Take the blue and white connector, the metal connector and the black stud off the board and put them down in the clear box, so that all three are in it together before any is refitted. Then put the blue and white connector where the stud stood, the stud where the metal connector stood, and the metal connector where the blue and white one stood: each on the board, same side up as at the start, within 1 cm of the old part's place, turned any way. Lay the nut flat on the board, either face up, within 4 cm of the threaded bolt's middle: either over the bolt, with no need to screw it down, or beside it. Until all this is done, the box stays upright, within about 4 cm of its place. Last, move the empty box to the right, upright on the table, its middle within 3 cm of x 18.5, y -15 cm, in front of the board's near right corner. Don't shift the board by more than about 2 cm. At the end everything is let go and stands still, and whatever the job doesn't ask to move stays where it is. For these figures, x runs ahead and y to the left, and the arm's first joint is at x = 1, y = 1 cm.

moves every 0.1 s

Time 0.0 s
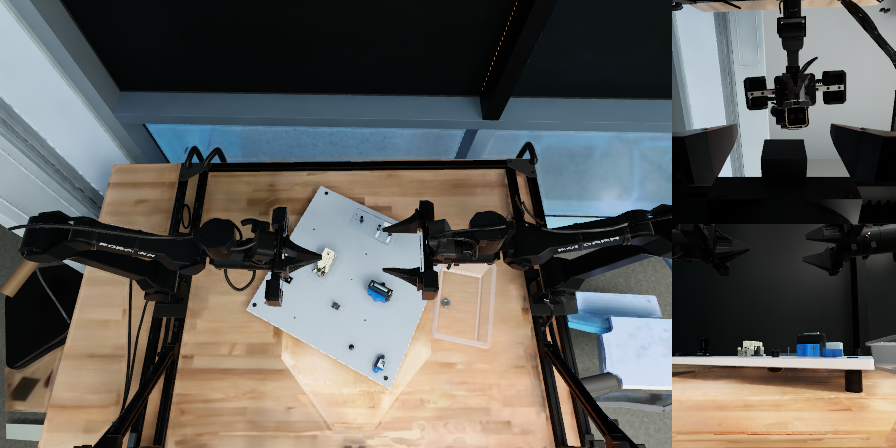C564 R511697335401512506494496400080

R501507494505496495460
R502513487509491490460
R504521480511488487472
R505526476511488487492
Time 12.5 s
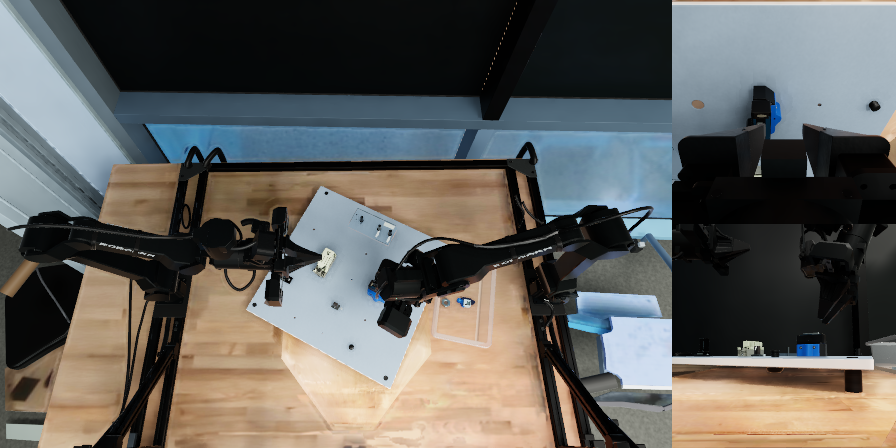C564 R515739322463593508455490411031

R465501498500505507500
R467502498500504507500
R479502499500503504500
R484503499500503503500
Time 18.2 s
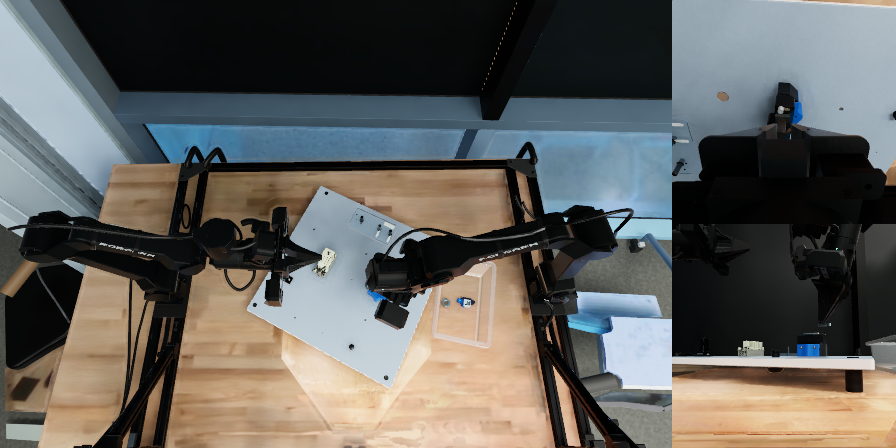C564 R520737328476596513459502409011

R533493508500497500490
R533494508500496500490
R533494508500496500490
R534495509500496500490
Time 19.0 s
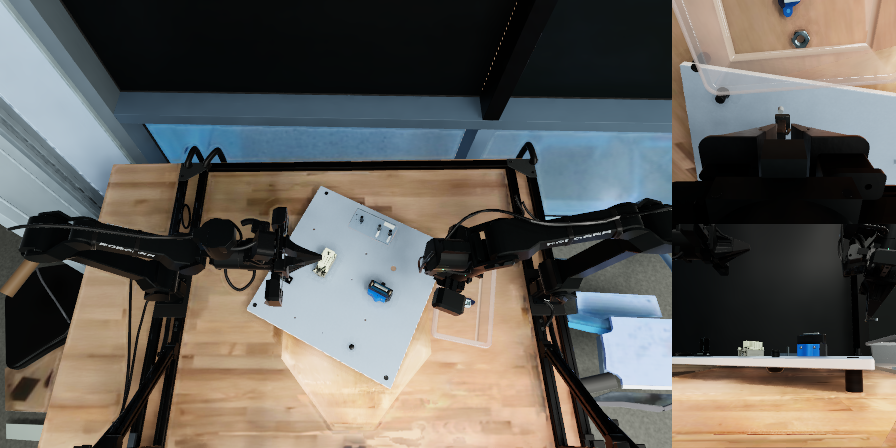C564 R545734333475596511468502405011

R531515508500496500490
R525522506500496500490
R520527505500496500490
R514531503500497500490
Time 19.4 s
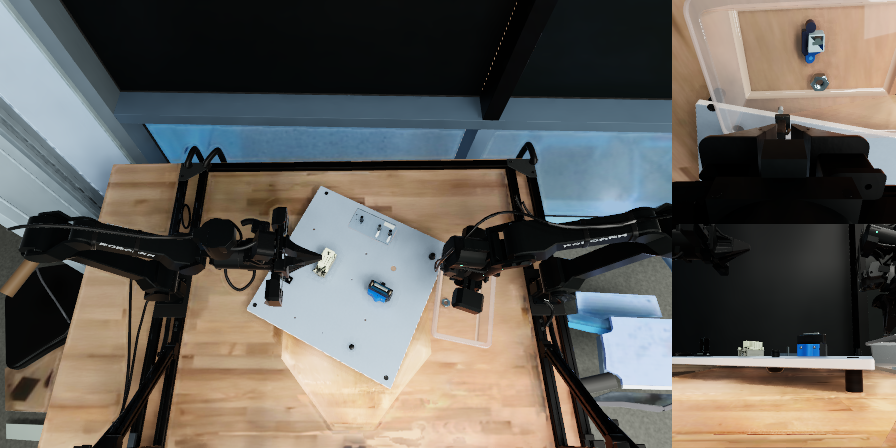C564 R556744335475596509473502404011

R509529502500497500490
R505520501
R502516501
R501516500500499500490
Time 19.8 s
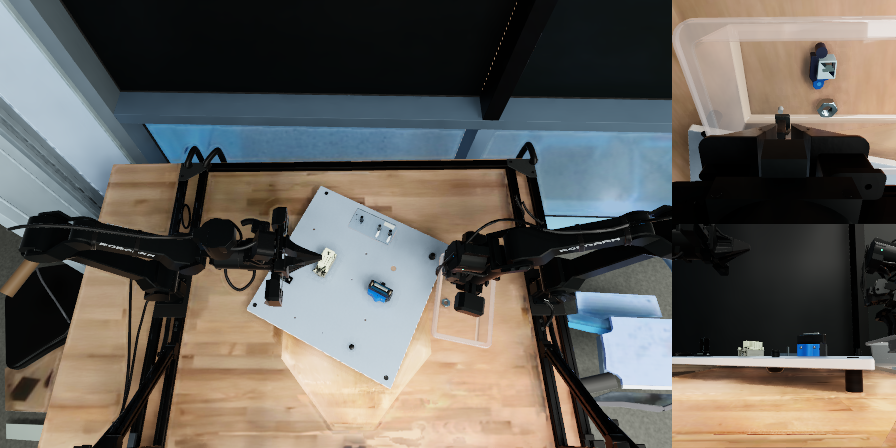C564 R558752336474596509476502403011

R501516500
R501513500
R500510500
R500508500
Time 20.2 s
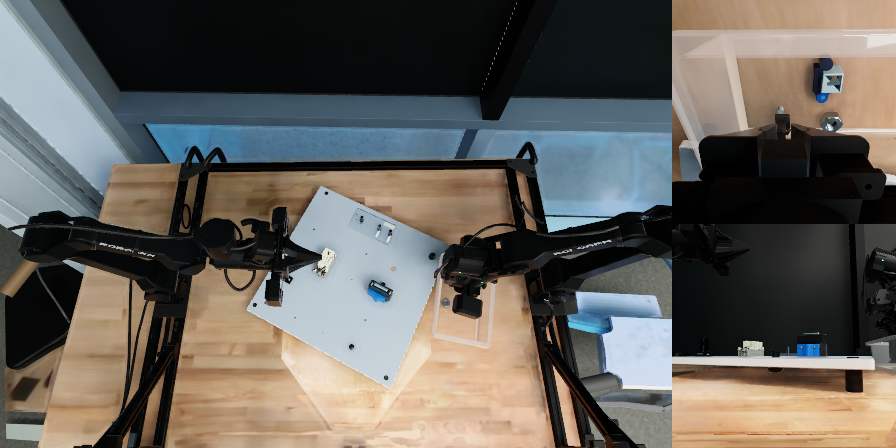C564 R559757336474596508476502403011

R501507500
R500507499
R500506499
R500506500
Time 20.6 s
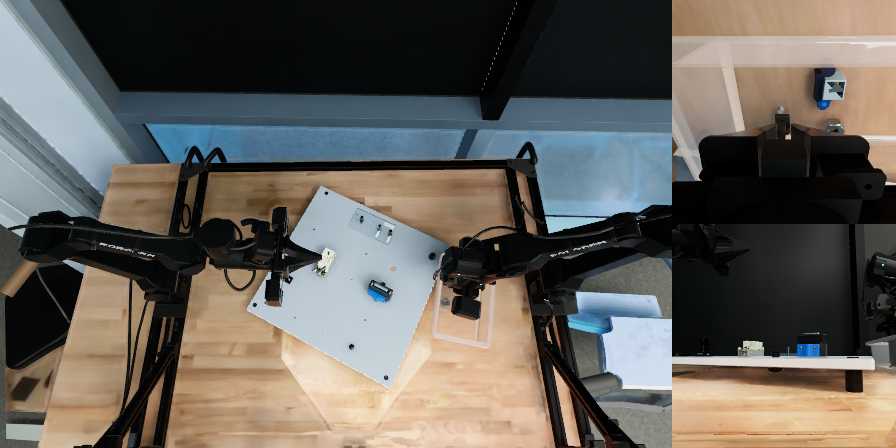C564 R559759336474596508476502403011

R501505500
R499502500
hold
hold
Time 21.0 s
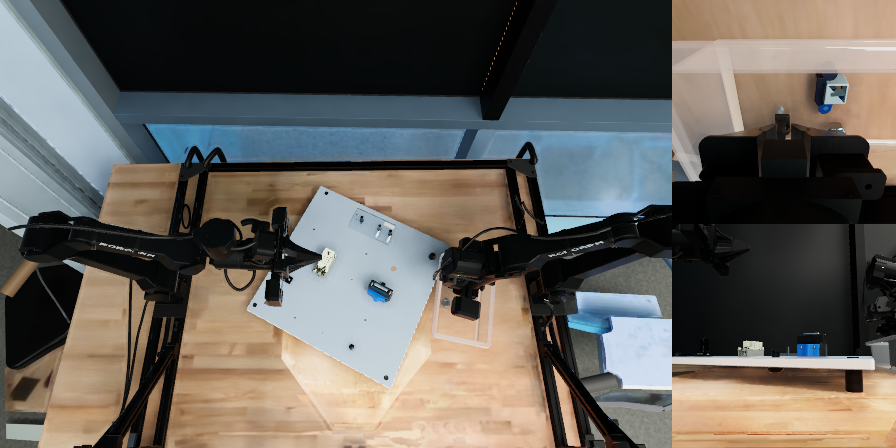C564 R559760336474596508476502403011

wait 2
R500500500500499500514
R500500500500499500510
R501500500500500500508
hold
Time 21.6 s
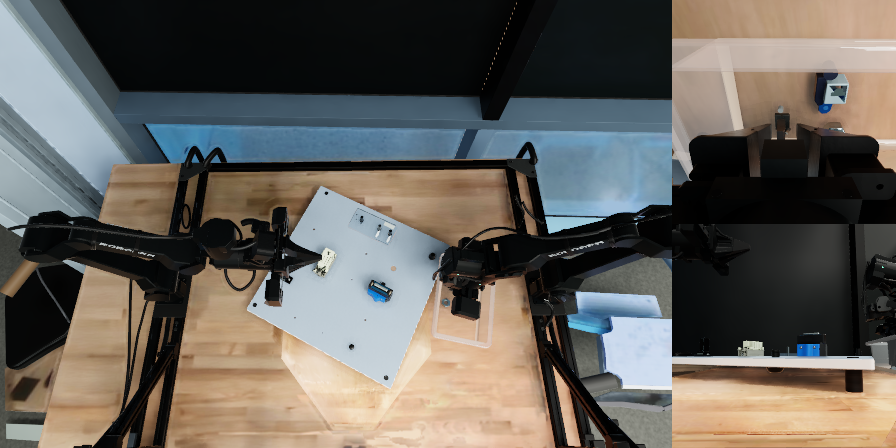C564 R559760336474596508477502403020

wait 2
R500492500
R500485500
R499475501499502497500
R498470502498505494500
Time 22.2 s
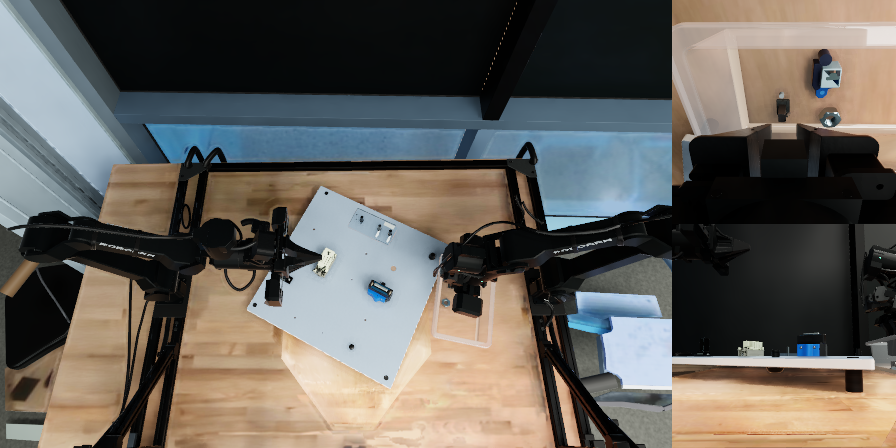C564 R558755336476597508476502403020

R493469506497506492510
R490472509497506491510
R484479514497507491506
R479485516497507491500
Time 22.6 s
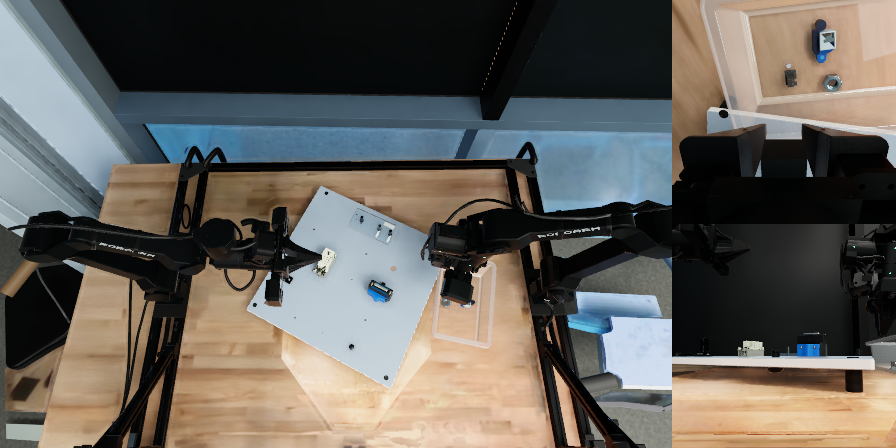C564 R554743339488599505467501406030

R476494519497507491500
R477499519497506492500
R485502512498504495500
R488503510499503496500
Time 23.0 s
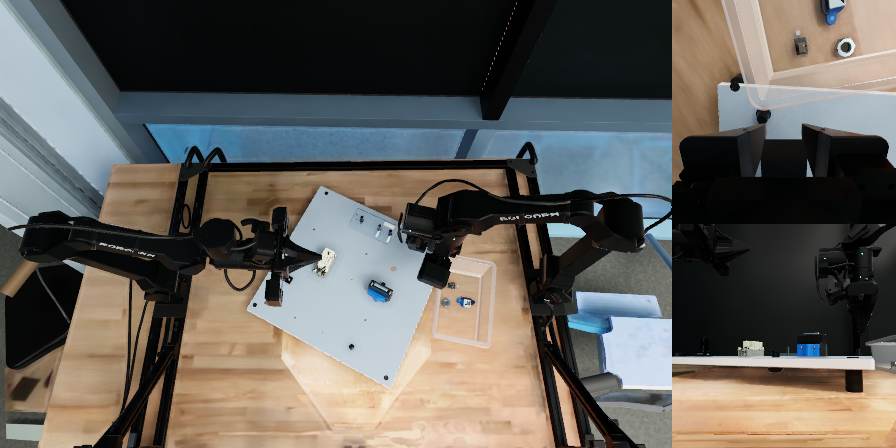C564 R546742347499600502459501409030

R488505509499503495500
R487504511498503495500
R490504508498503496500
R495502505
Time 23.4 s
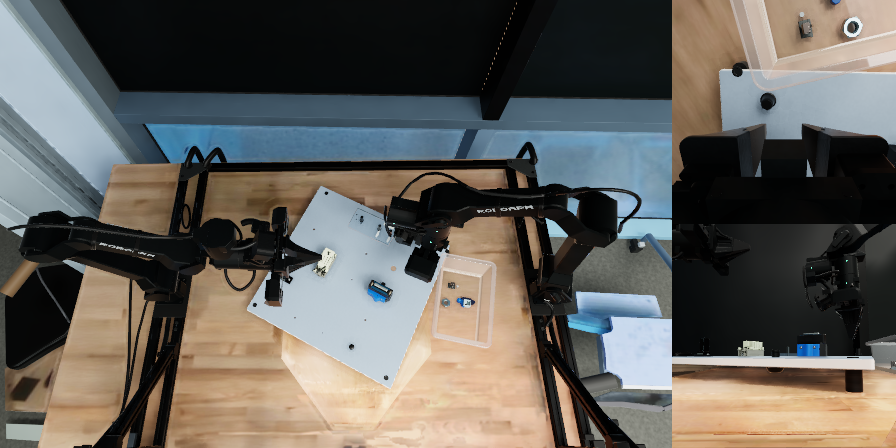C564 R542744350505600499456501410030

R496502503499502498500
R495502504499502497500
R495502504499502497500
R496502504500502498500
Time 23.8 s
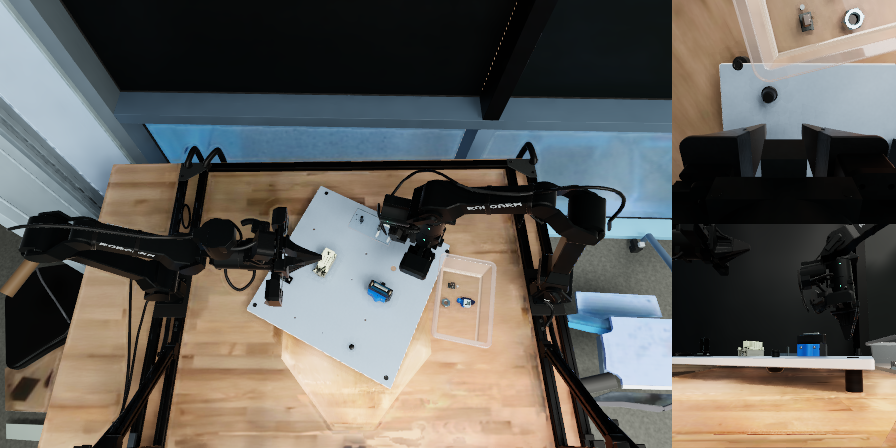C564 R540745352508600498454502411030

R496503503499502497500
R496503504499502497500
R496502503
R498501502
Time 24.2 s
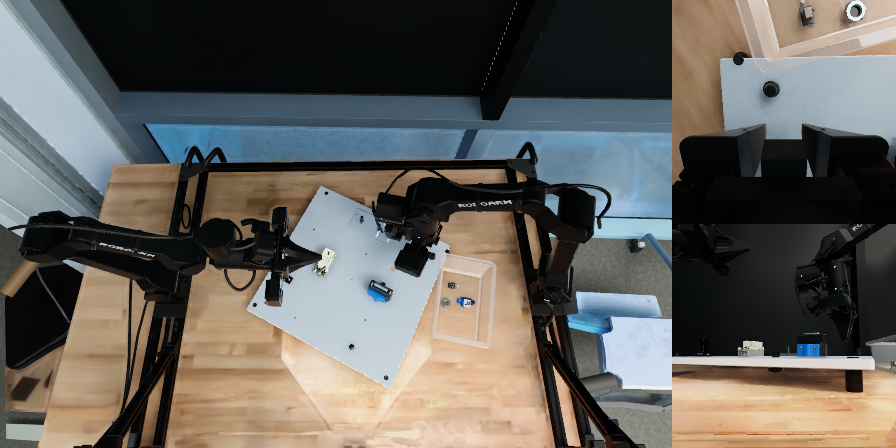C564 R539746353511599497452502412030

hold
hold
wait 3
R508501500
R517502499
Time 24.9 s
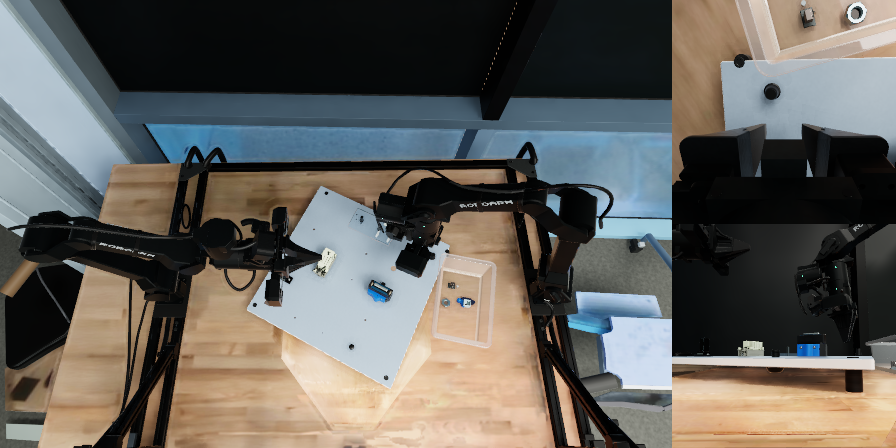C564 R539746353511599497452502412030

R521507500
R521512500
R513515500
R505515500
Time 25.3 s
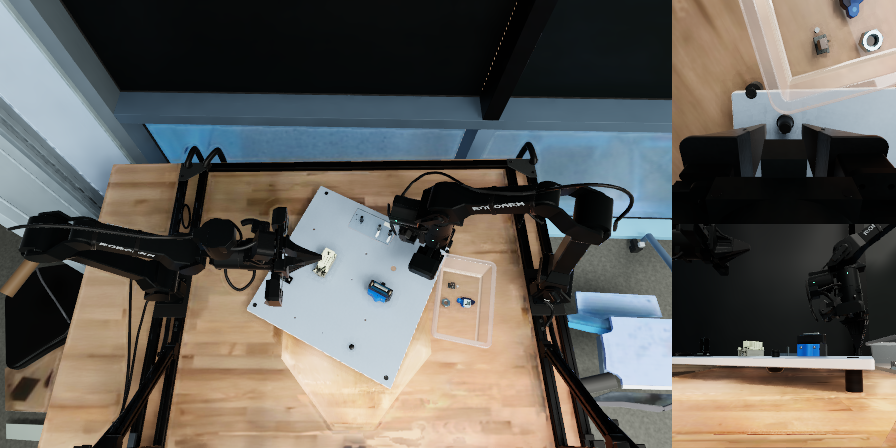C564 R547750353511599496452502413030

R501511500
R500508500
R499504500500500500476
R500501500500500500476
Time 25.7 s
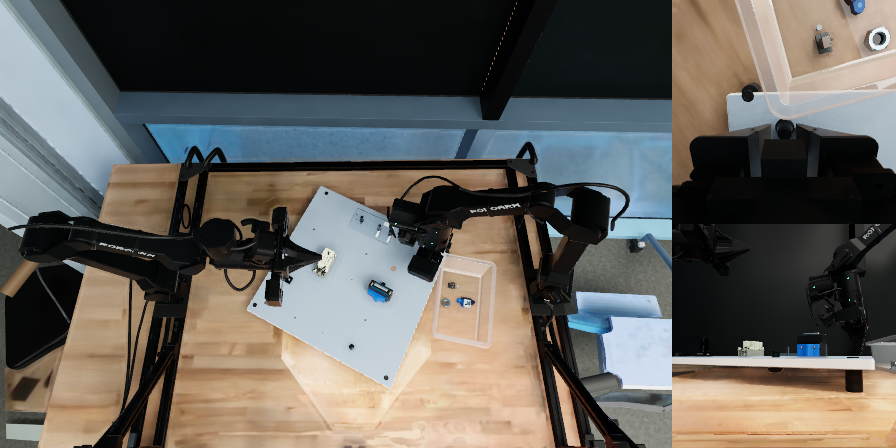C564 R547753353511599496452502412017

R500500500500500500486
R501500500500500500491
R501500500500500500492
R501500500500500500492
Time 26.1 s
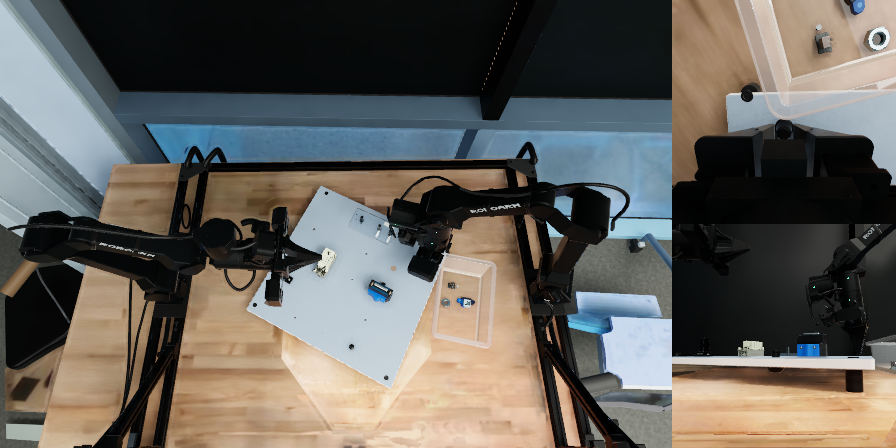C564 R547753353511599496452502412015

R500495500
R501489500
R500480500
R500473501
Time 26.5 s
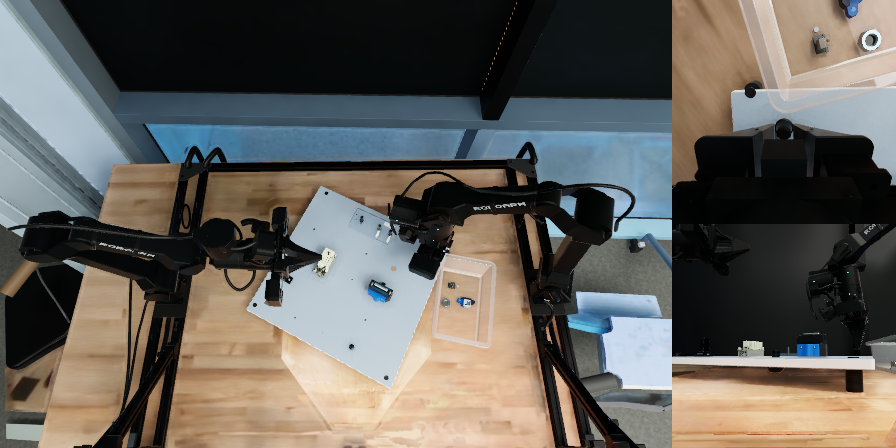C564 R547748353511599496452502412015

R500482501
R501494500
hold
hold
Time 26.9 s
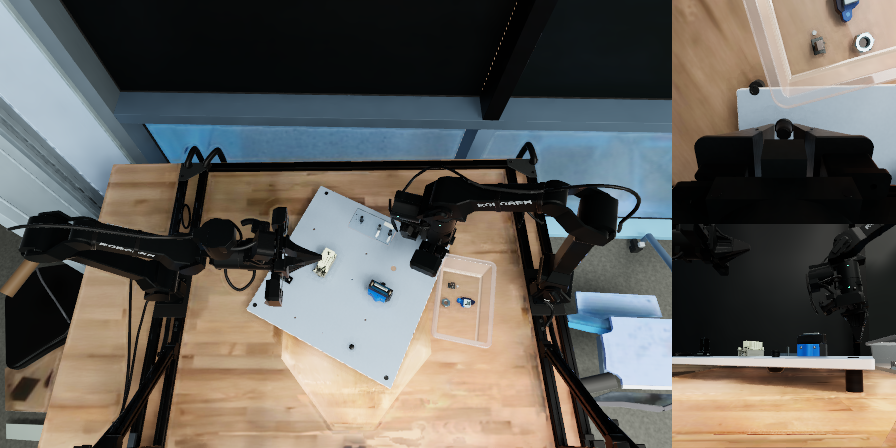C564 R547745353511599496452502413015

hold
R502494497500498500490
R502487493500496500490
R505487483500494500490
R509492474500494500490
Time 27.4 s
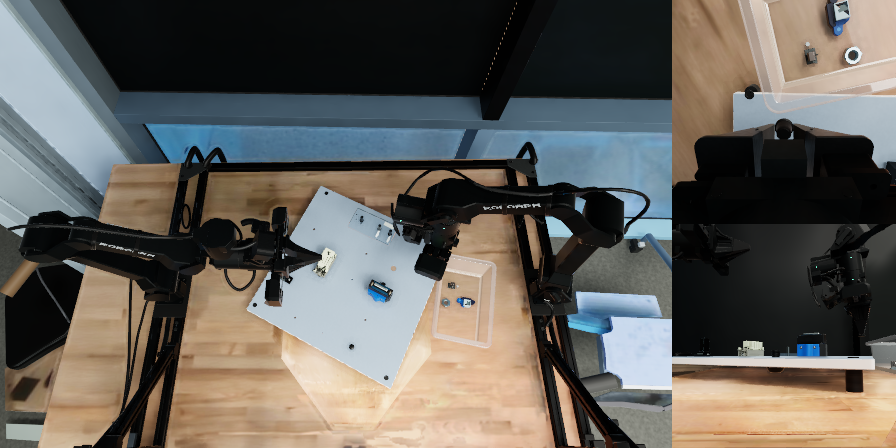C564 R548741348511599497457502410015

R511498469500495500490
R511501469500495500490
R511504470499495500490
R510505469499495500490
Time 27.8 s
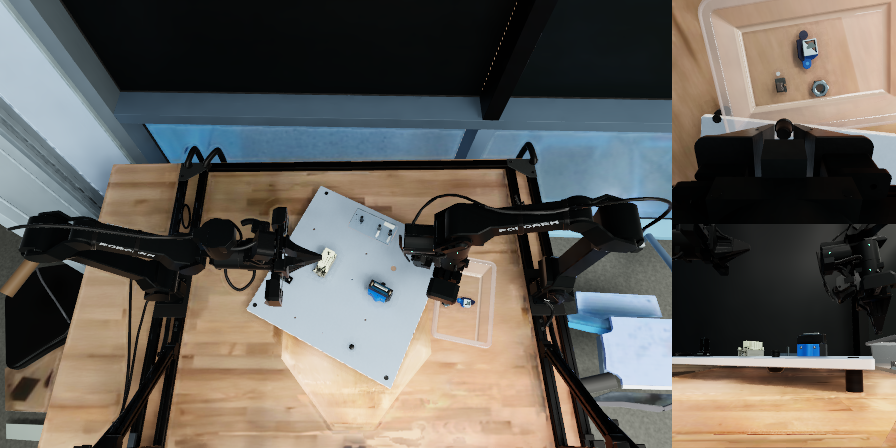C564 R552741337511599498464502407015

R510507470500495500490
R511508470500494500490
R510511471499495500490
R509513472500495500490
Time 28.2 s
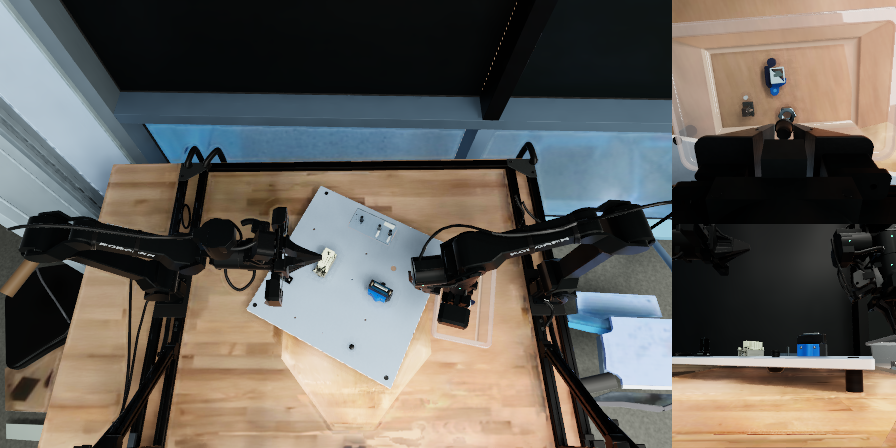C564 R556745324512599499471502404015

R508518475500495500490
R507520480500495500490
R504515488500497500490
R502513493
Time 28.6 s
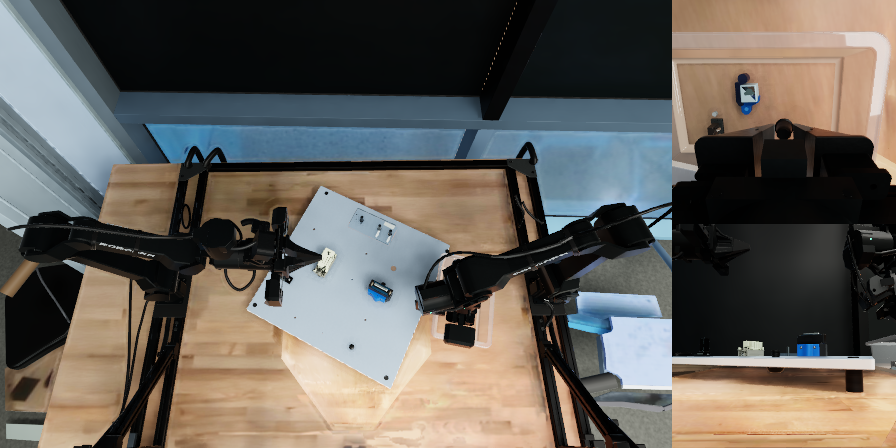C564 R558752317512599500477502403015

R501514497
R501514497499499500490
R500511498
R501509498
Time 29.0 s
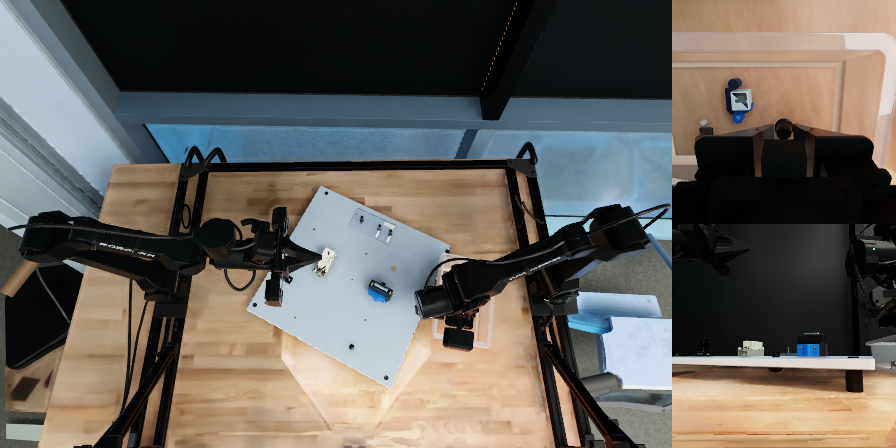C564 R558757316511599499477502403015

R500507499
R500506500
R500506500
R500506500
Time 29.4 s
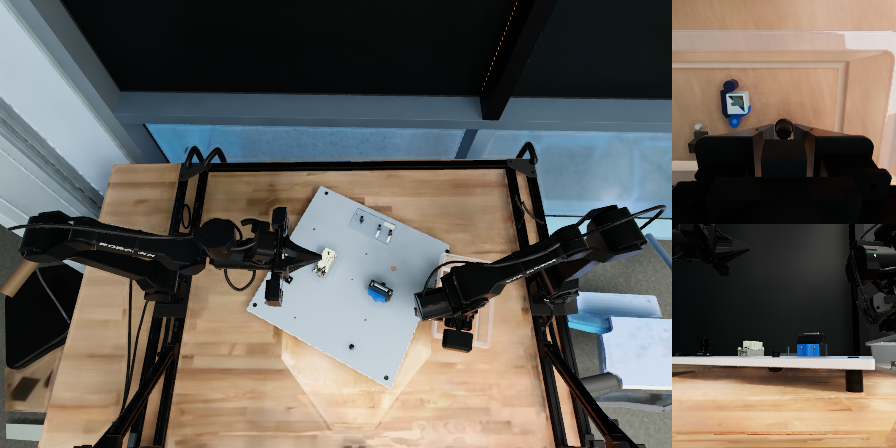C564 R558759316512599499477502403015

R500506500
R500504500
hold
hold
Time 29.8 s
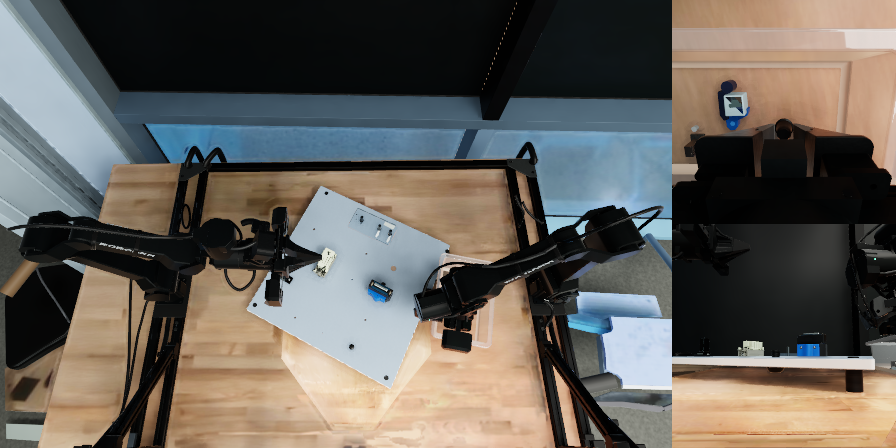C564 R558760316512599499477502403015

hold
R501500500500500500514
R501500499500500500510
R500500500500500500507
hold
